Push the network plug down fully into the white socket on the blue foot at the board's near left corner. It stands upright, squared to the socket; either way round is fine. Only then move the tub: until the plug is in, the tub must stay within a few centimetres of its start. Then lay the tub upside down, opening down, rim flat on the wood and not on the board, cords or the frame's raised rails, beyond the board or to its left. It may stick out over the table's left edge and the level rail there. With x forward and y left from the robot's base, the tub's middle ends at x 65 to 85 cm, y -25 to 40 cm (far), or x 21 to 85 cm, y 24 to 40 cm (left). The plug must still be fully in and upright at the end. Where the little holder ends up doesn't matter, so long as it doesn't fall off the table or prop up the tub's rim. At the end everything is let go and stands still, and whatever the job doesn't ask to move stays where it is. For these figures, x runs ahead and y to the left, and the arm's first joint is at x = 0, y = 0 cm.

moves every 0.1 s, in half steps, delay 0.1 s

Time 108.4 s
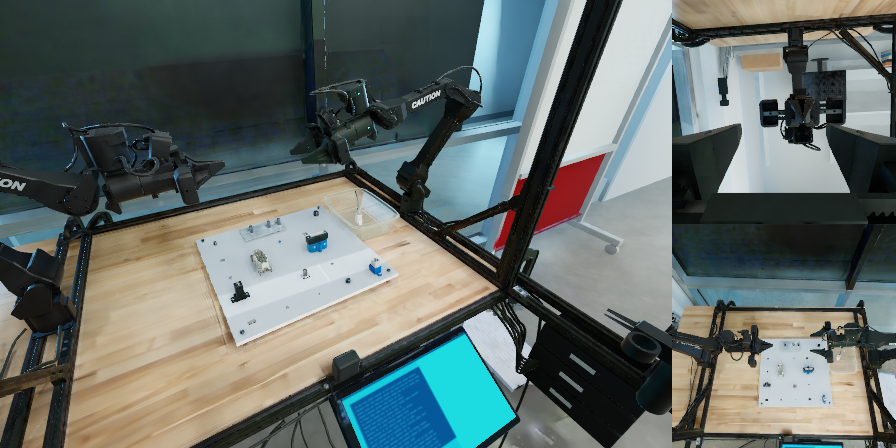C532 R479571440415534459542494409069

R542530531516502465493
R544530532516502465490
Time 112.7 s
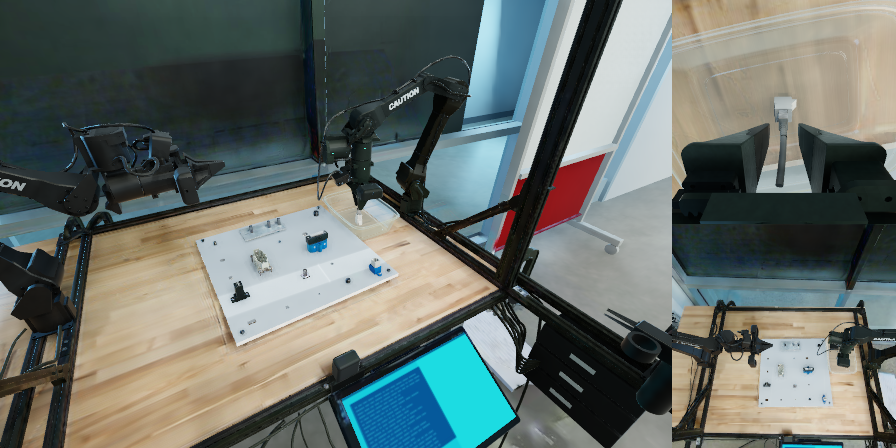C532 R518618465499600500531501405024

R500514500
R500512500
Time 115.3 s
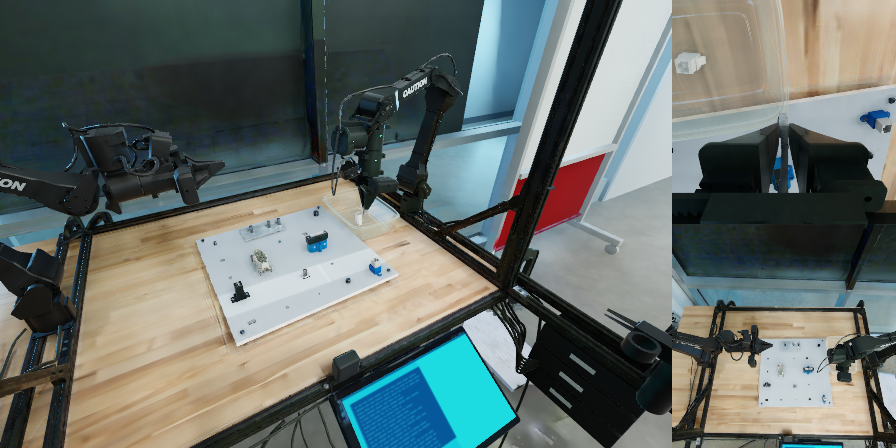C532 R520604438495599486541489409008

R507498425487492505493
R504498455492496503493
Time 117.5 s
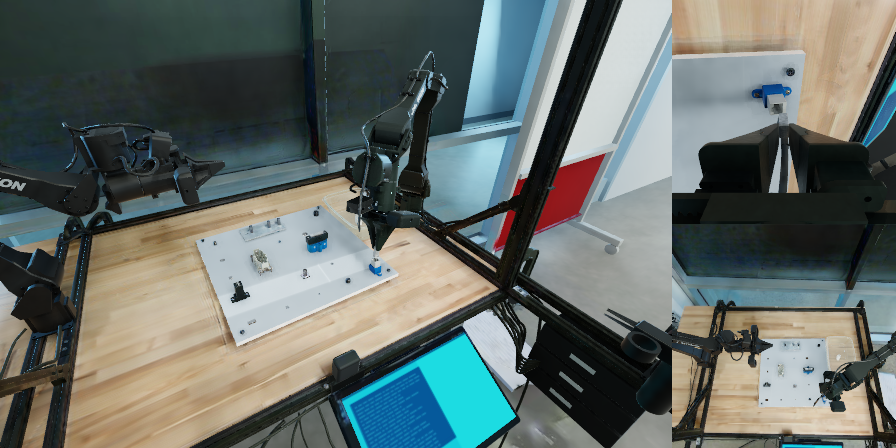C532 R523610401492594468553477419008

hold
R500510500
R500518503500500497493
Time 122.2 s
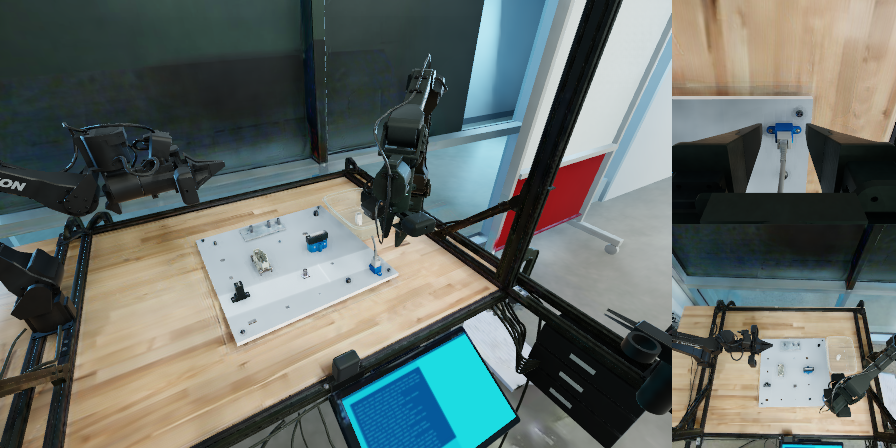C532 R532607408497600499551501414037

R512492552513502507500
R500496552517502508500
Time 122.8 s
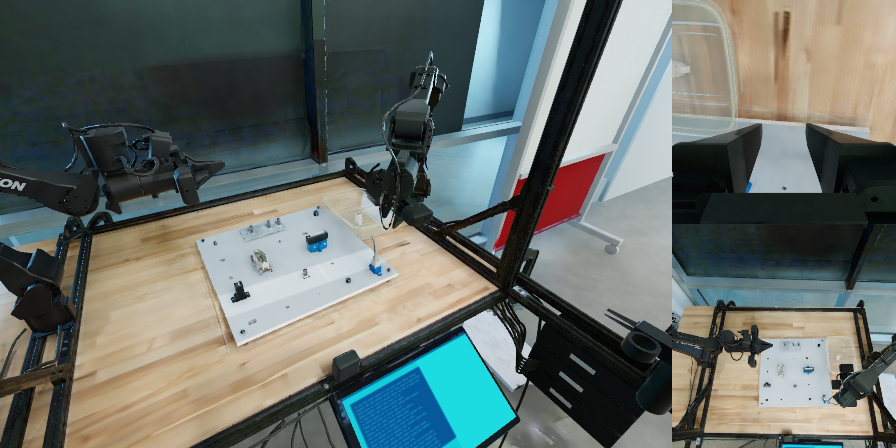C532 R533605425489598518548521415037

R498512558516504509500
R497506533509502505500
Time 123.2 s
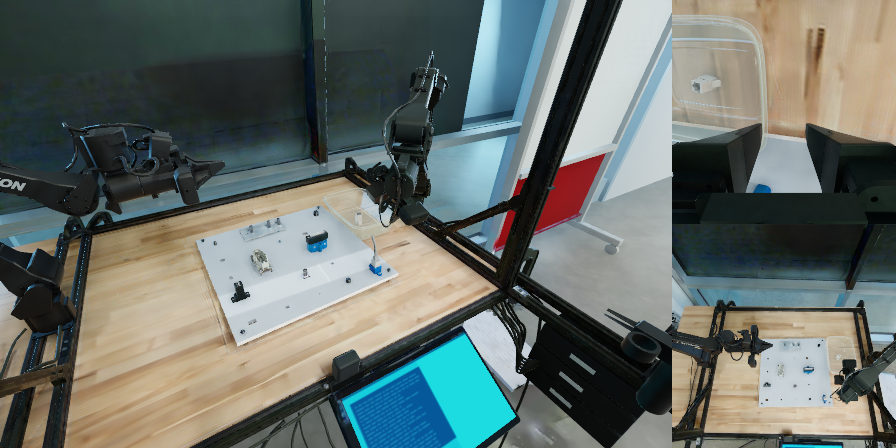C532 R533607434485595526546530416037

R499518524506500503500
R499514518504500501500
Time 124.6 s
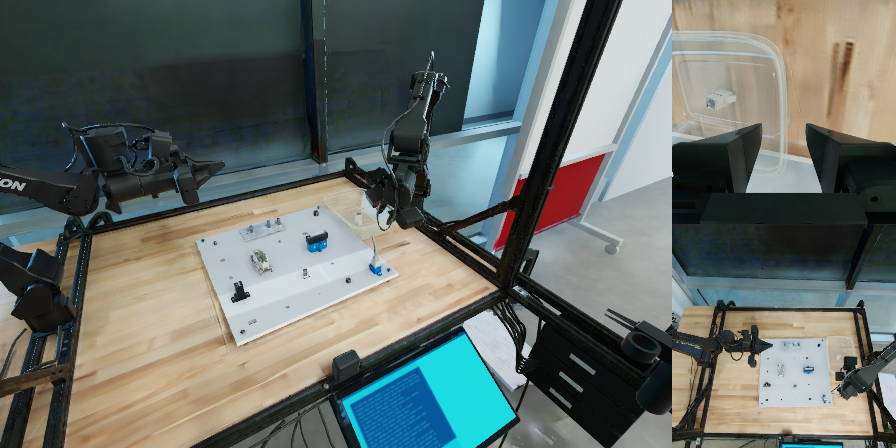C532 R533612441482593532544536418037

R495534509500498500489
R492538509500498500492
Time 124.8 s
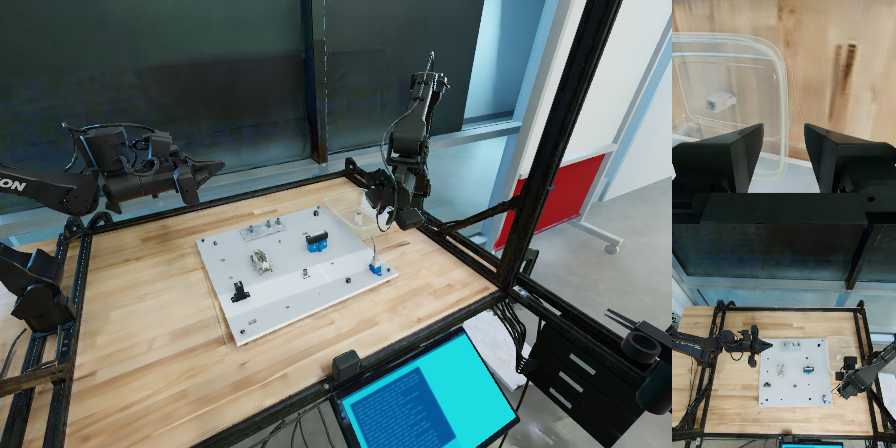C532 R532614442482593532544537418032

R493530507
R495522506
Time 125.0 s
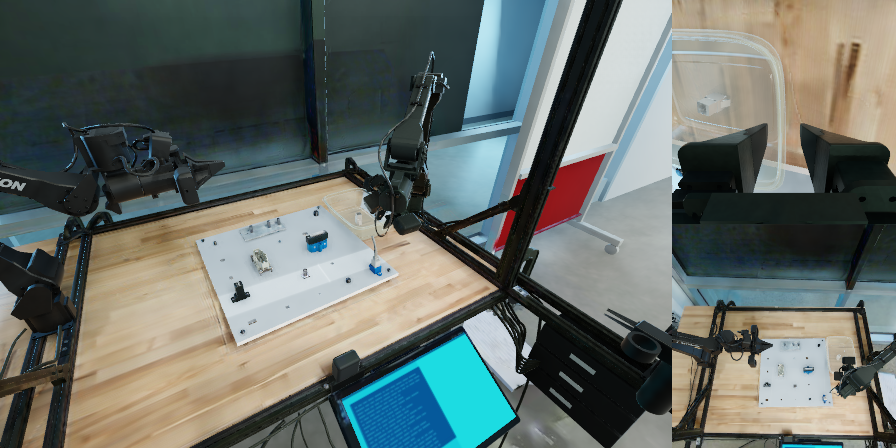C532 R532618442482593531544536418027

R497514503
R497512503500500500493
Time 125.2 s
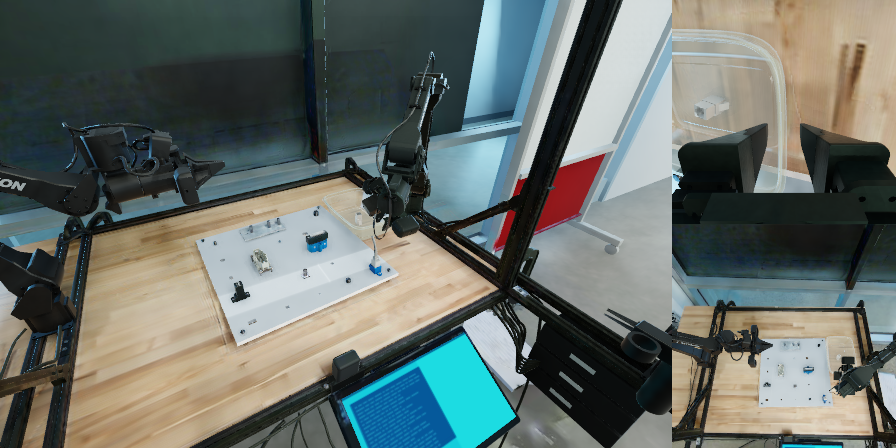C532 R531620443482593532544536418027

R499512504500500500493
R497512503500500500495
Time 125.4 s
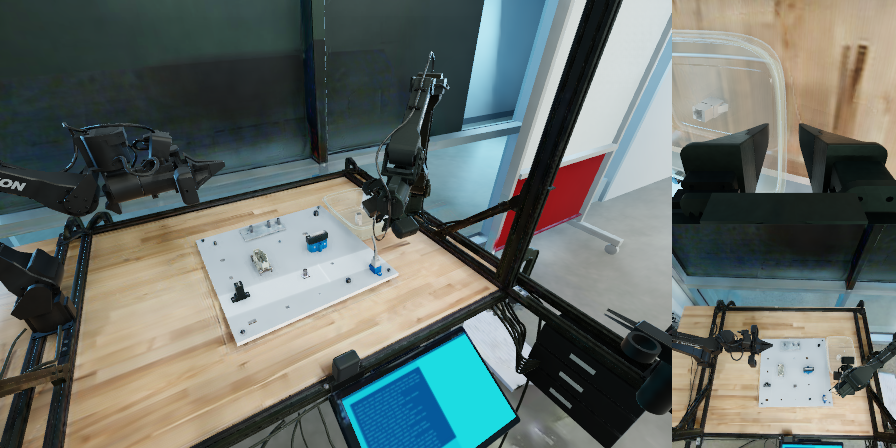C532 R531621443482593532544536418023

R497512503
R496510504
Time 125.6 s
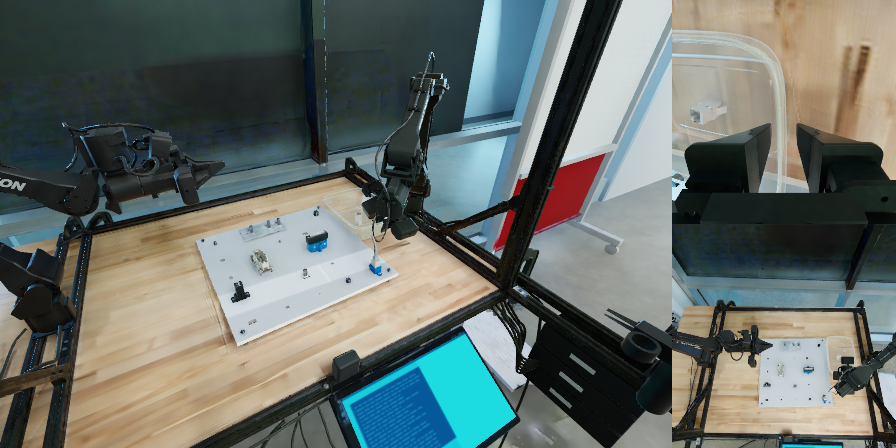C532 R531622444482593532544536418021

R499510504
R499508501
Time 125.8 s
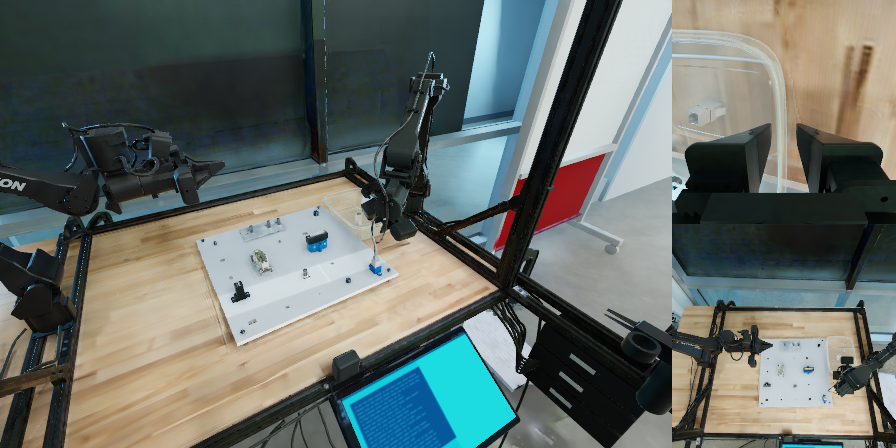C532 R531623444482593532544536418021

R500504500501500501479
R500500500501500501479
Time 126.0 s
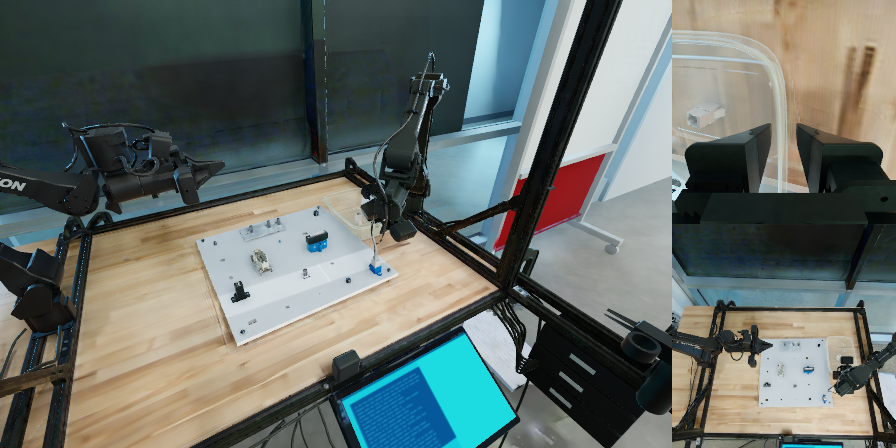C532 R530624444482593532544536418016

R500500500500500500490
hold
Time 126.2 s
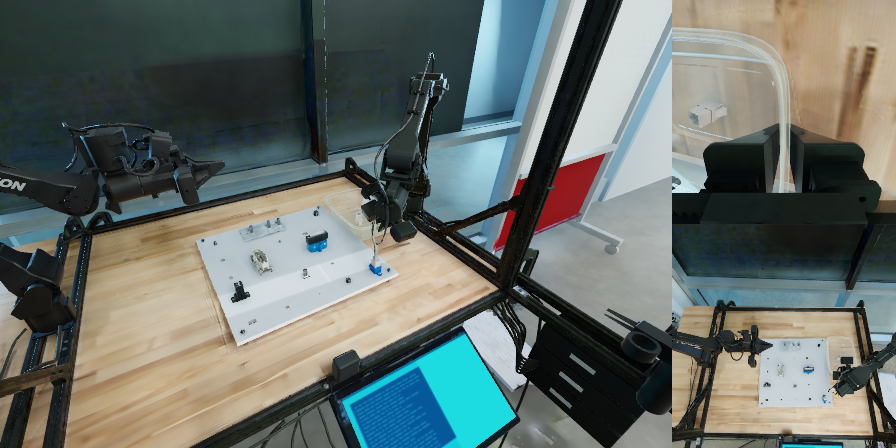C532 R530624444481593532545537419004

hold
hold
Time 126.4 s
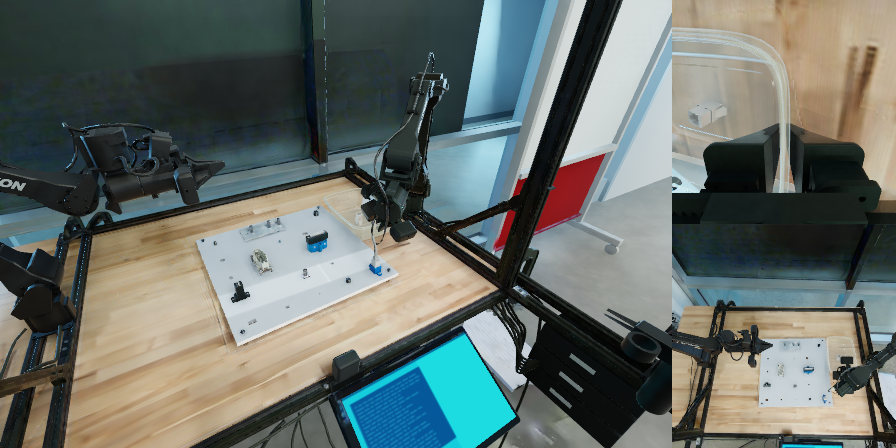C532 R530624444481593532544537418004

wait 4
R501474499
R503448497496500499498
R507426490490500496498
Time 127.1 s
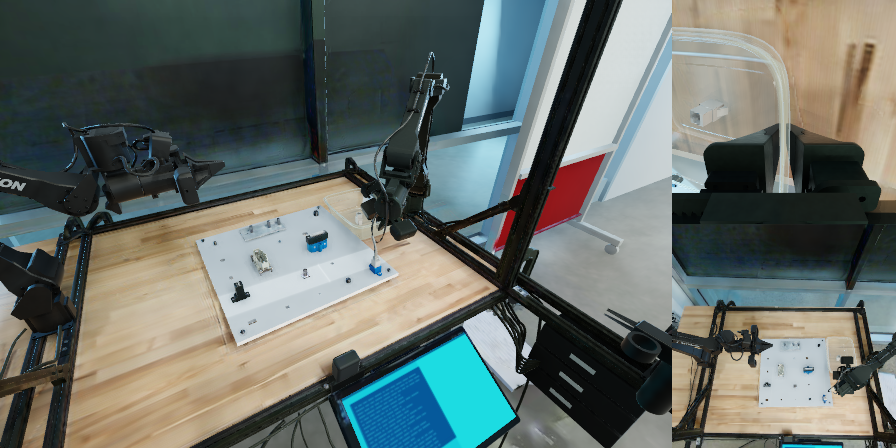C532 R531619444482593531545536418003

R512422484488500495498
R507452487493500496498
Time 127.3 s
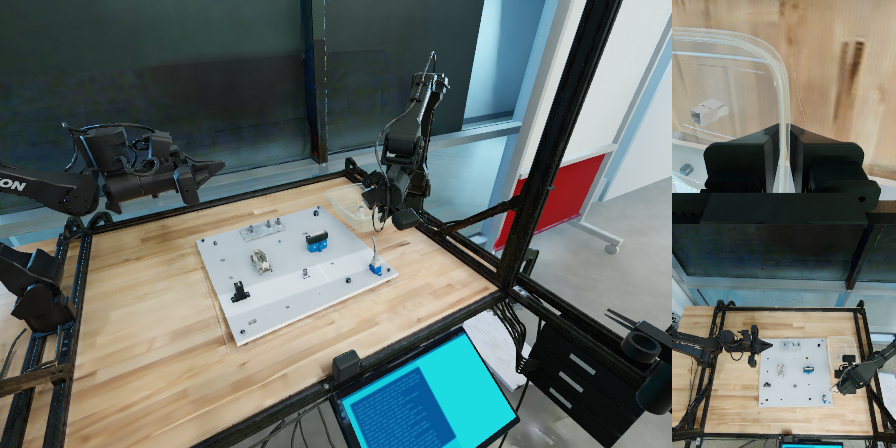C532 R531613443484595528545532416003

R503484497
R500500500
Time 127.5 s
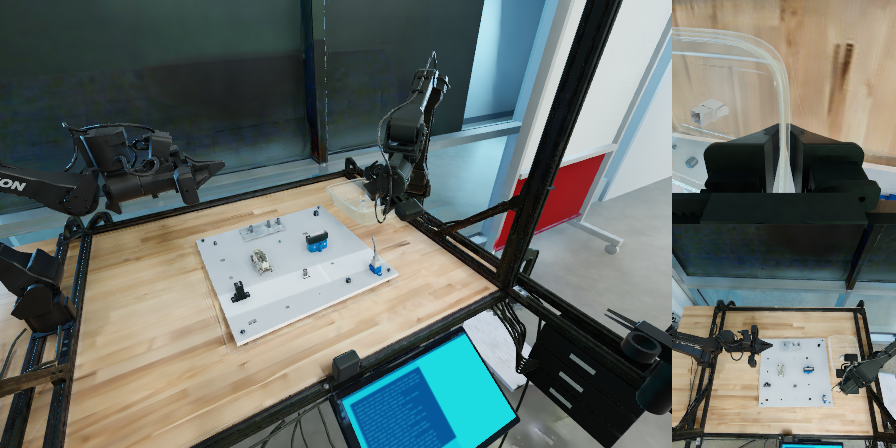C532 R532609442485595526545530416003

hold
hold
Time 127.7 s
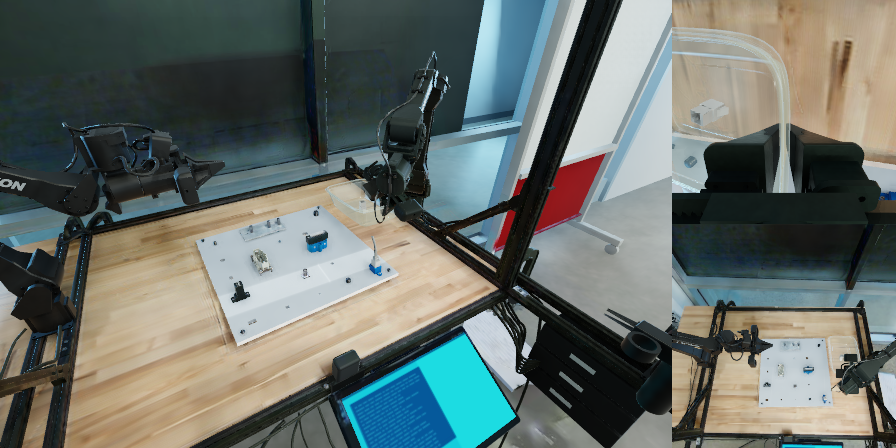C532 R532609442485595526545530416003

hold
R505472488487500491498
R509446478474500481498
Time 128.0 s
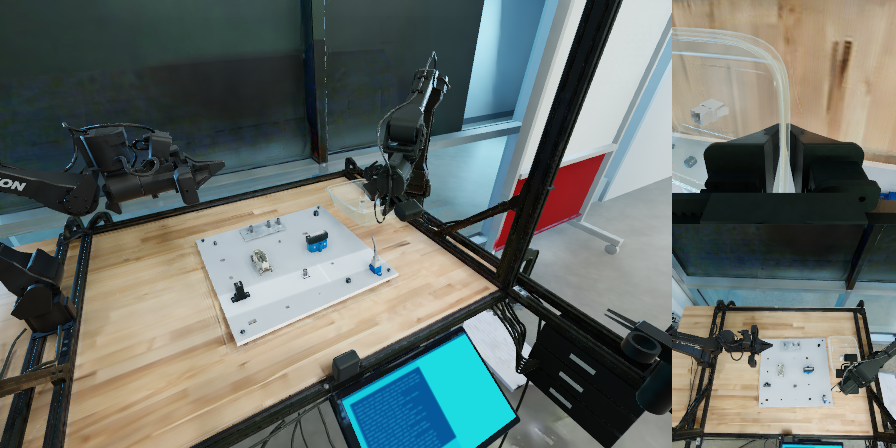C532 R532609441486596525545529415003

R515432470468498476498
R517432467469498477498
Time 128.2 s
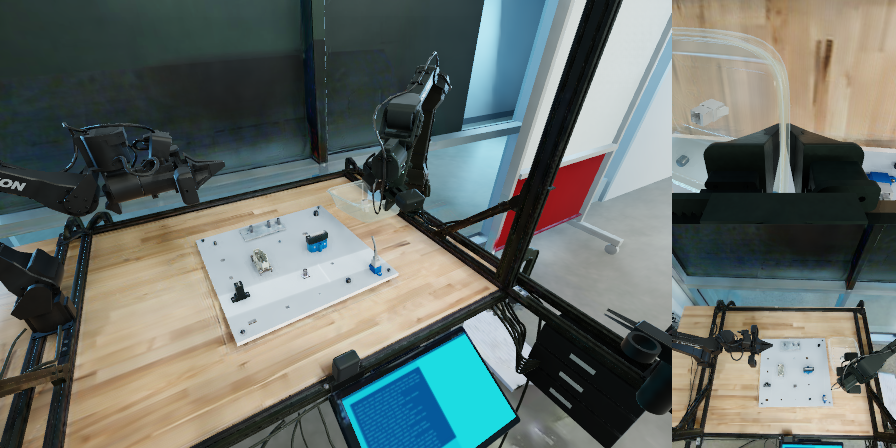C532 R533603439493599515547516413003

R520432458468500478498
R520434455467502477498
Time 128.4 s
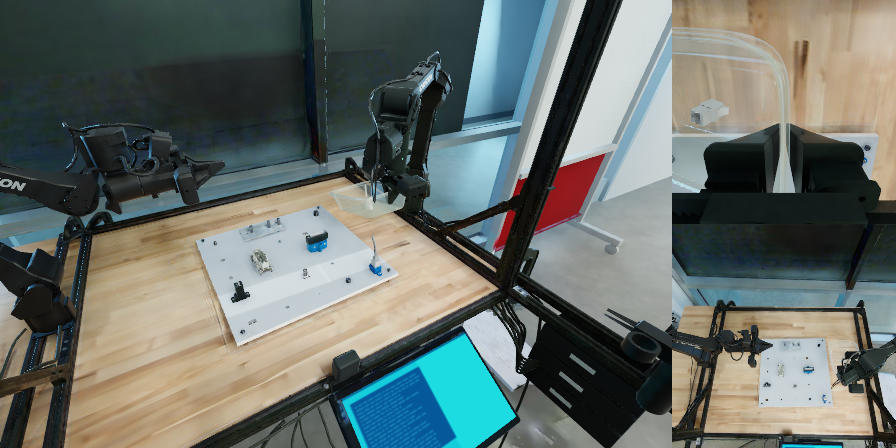C532 R535597436501600505548504412003

R522436450465504479498
R524436445467506480498
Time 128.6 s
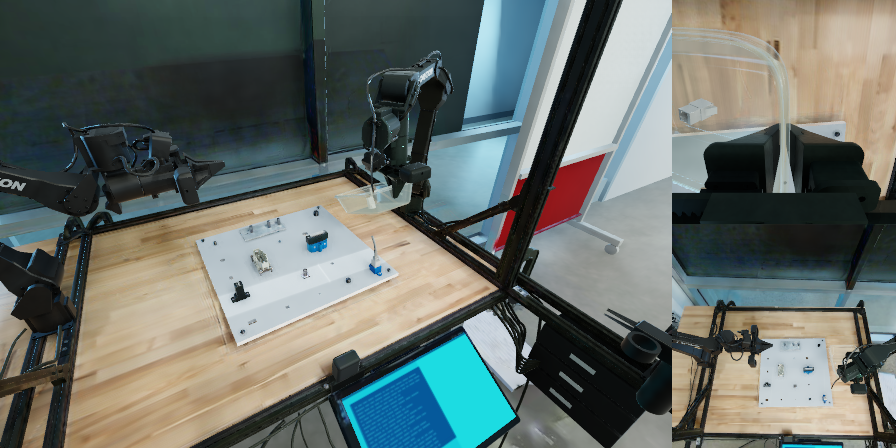C532 R537589430511599490546486412003

R526438434465510481498
R530442430465514484498
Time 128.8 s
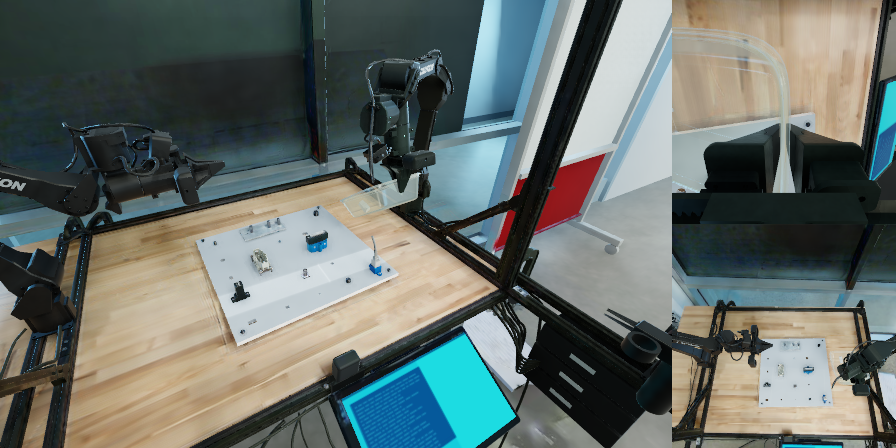C532 R539585425515597481543476413003

R530450430470518488498
R526458434476520491498
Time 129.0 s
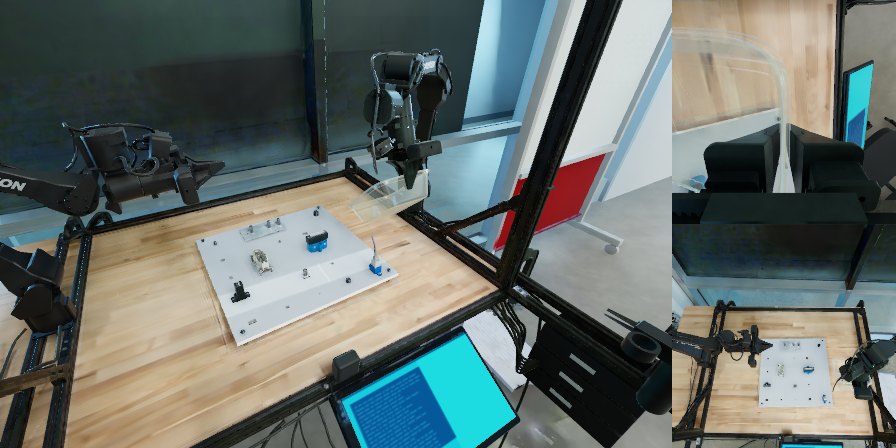C532 R542580418518593469537465414003

R519468447481518494498
R519470447483520495498
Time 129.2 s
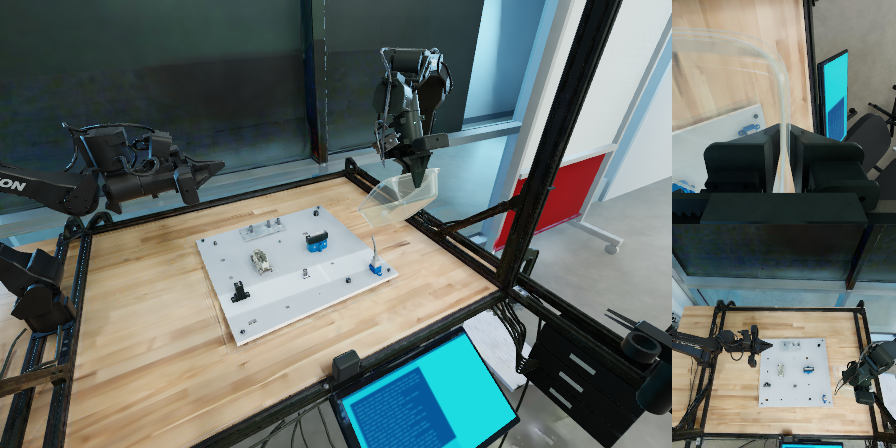C532 R545576411518590460528456415003

R522468441483524495498
R518474451484520496498
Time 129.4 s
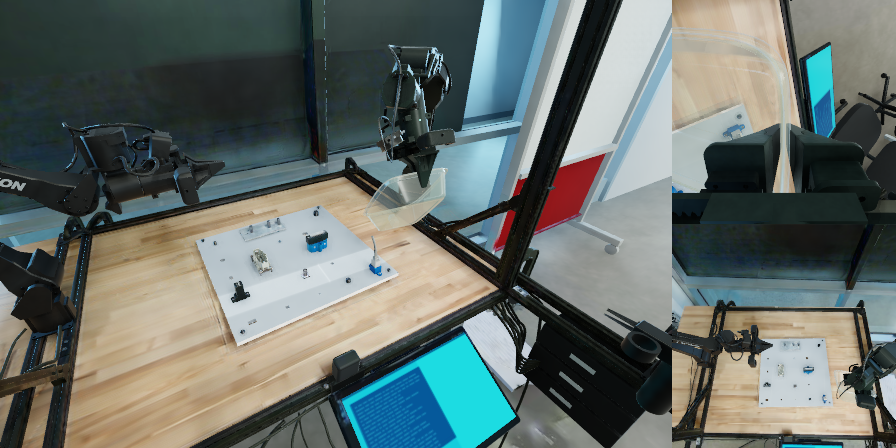C532 R547574407517588455523452415003

R515476449484526496498
R516476441483530498498
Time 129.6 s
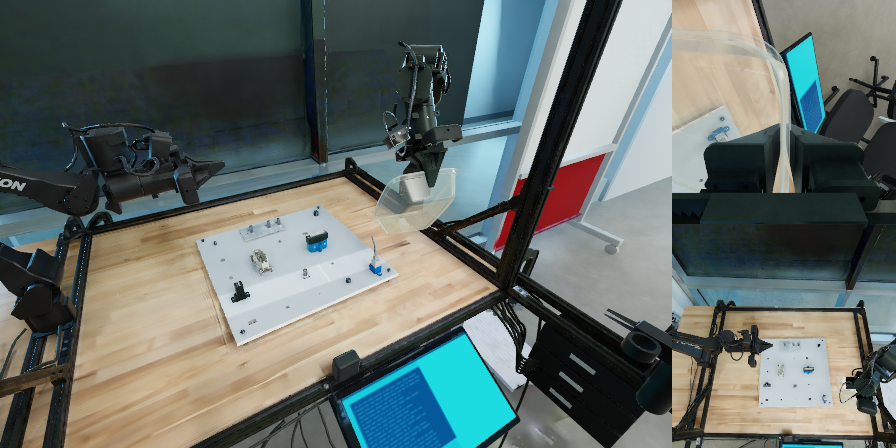C532 R549572401514585449516448416003

R511482459487522499498
R506488462487524499498
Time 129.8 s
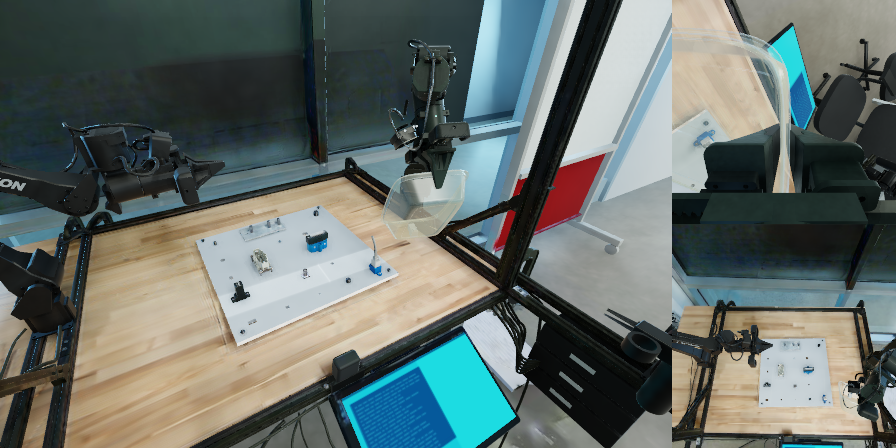C532 R551569395507581442505442419003

R508490453484528499498
R504494446484538499498
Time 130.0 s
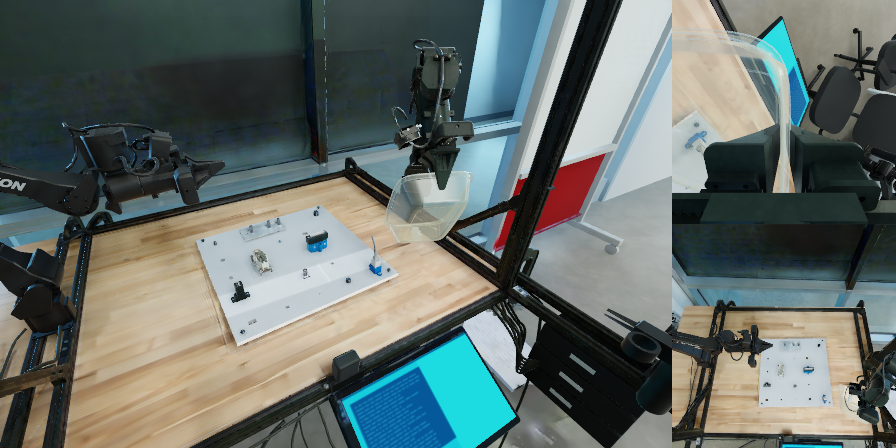C532 R552569392504580440502440420003

R493496449487538499498
R484500450490538502498
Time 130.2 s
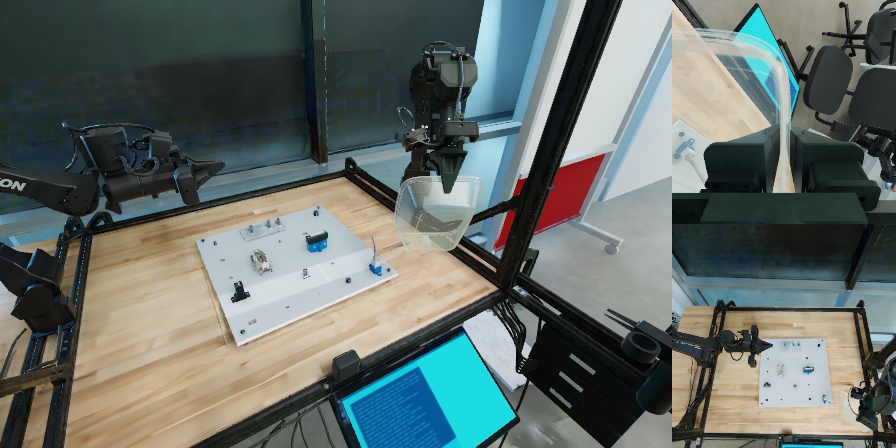C532 R552569385493576435489435425003

R478502450490540502498
R476502450490540502498
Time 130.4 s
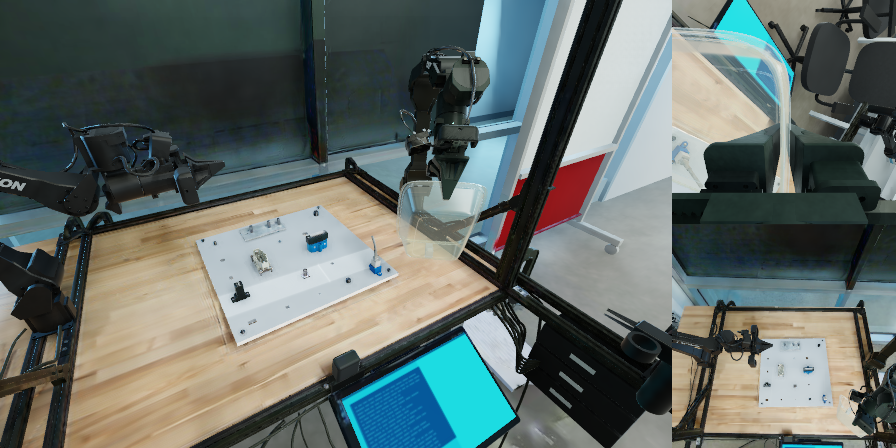C532 R551569381486575435482433428003

R473502450492540500498
R469504454493540502498
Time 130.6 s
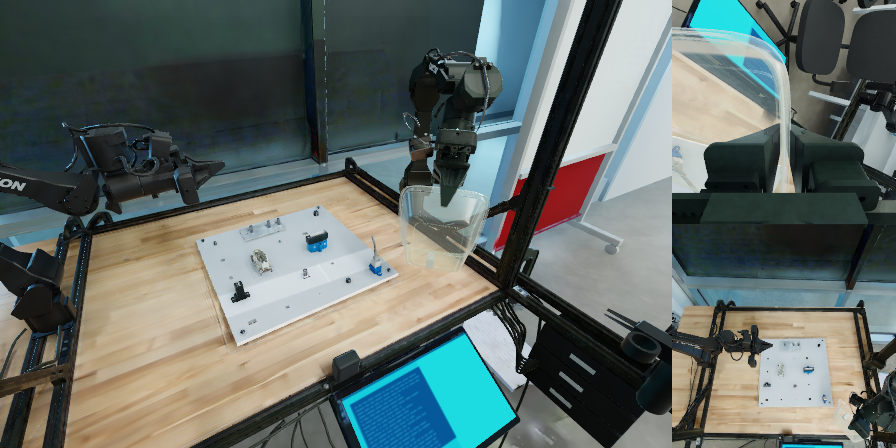C532 R549570376476572435473431433003

R466504457492540503498
R462506462490538505498
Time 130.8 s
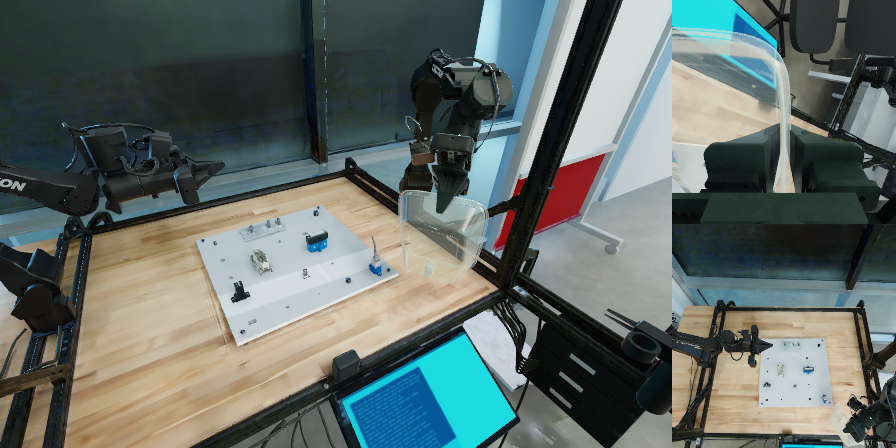C532 R546571372466571438465429438003

R462506465490538507498
R458510472488538510498
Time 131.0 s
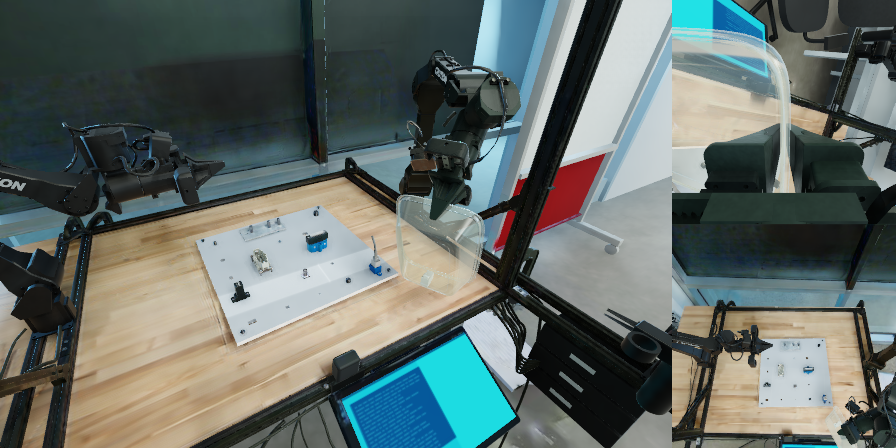C532 R541572367454567442458426448003

R453514478486538512498
R450520483485536513498
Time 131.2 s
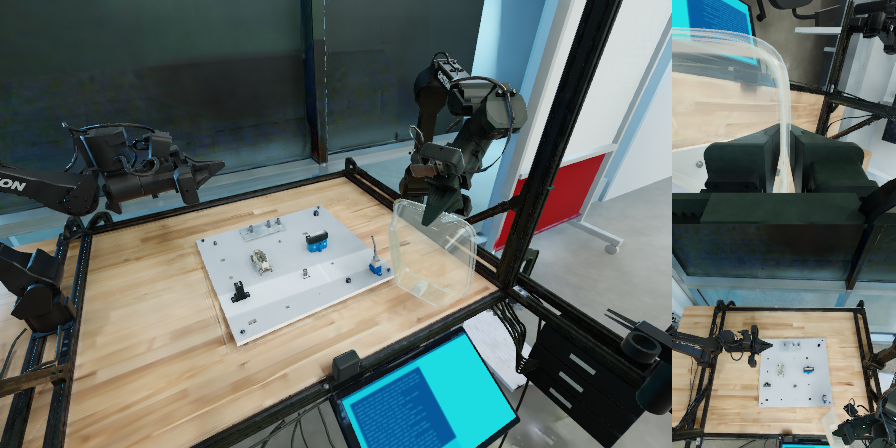C532 R538573365447564444456423454003

R451524485485534516498
R460524490482528522498
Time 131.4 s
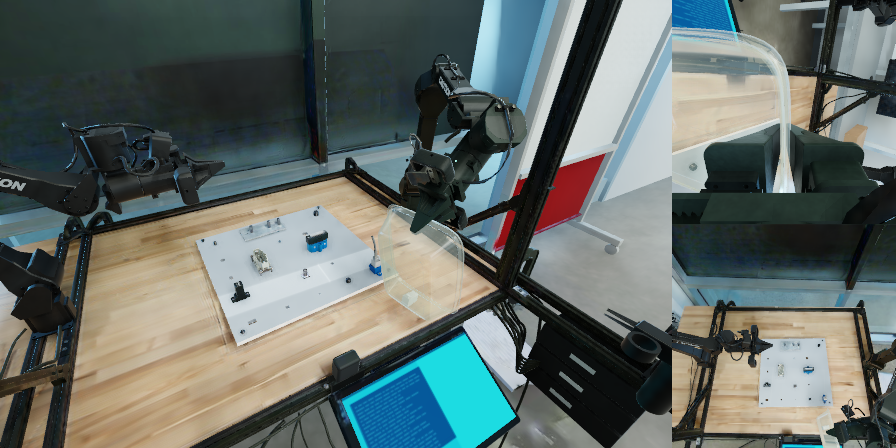C532 R532577362435556449455417466003

R469522495481522526498
R482516502481516529498
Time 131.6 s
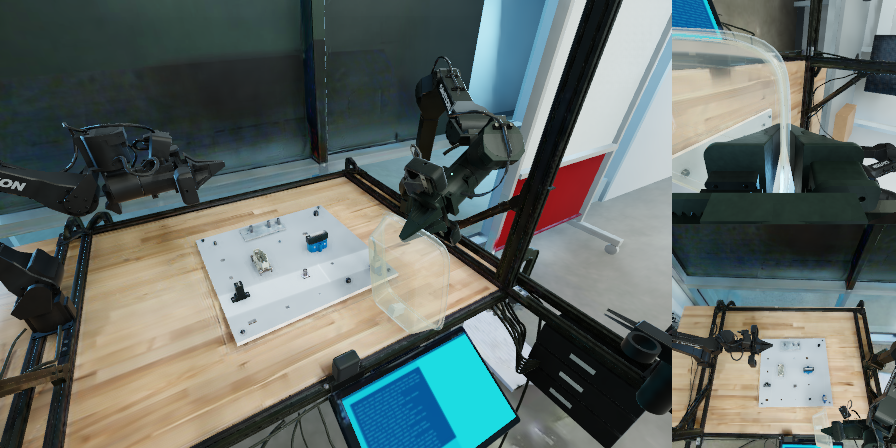C532 R528579361426546451461411475003

R493510504480510530498
R496510504478506532498
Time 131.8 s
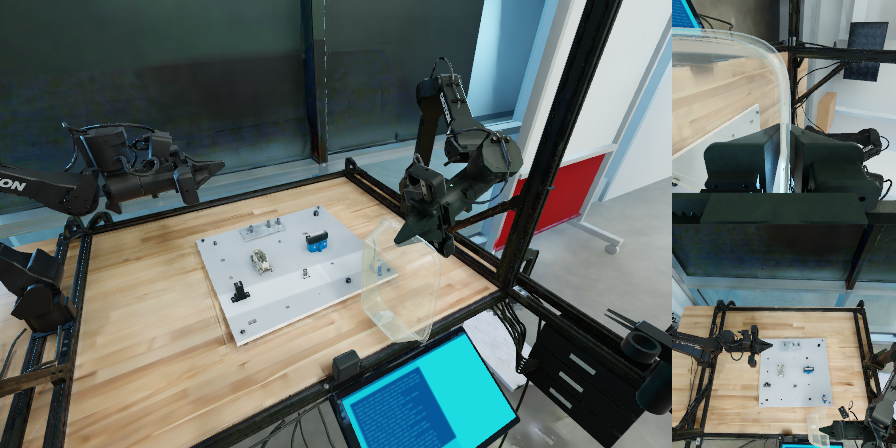C532 R527580362421538451468407480003

R496510504479506535498
R502512507479504535498
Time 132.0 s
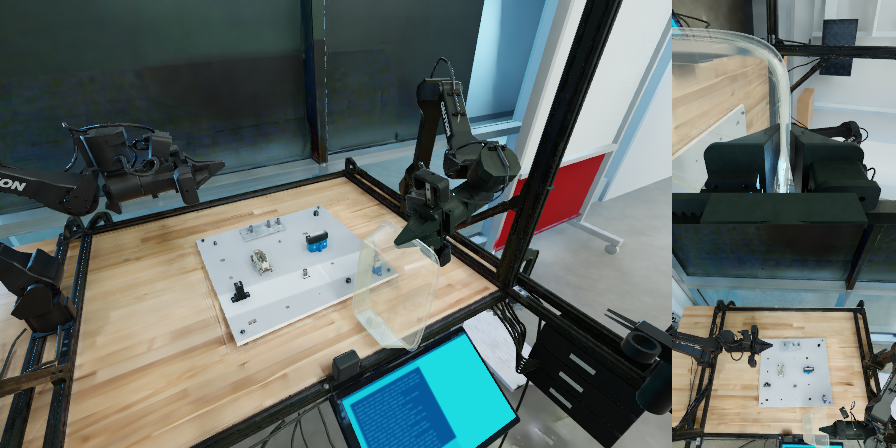C532 R527582362416521450482402490003

R507512510480502530498
R507508507488500519498
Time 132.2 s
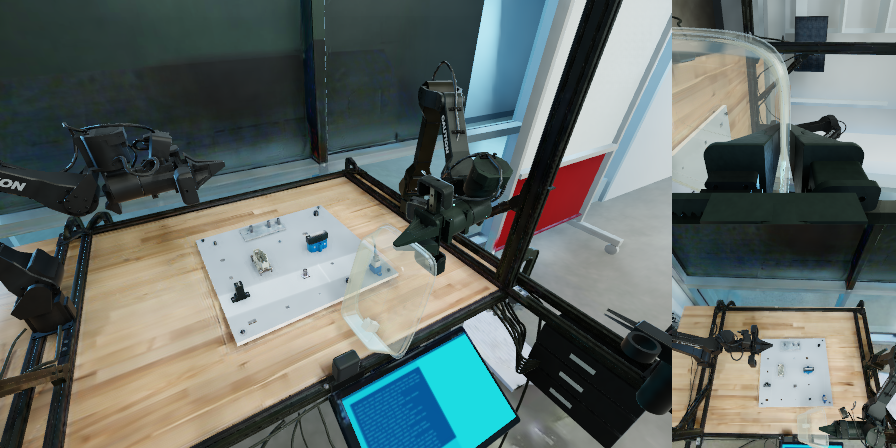C532 R527583362414510450491401495003

R507508507493500513498
R509508505493502510498
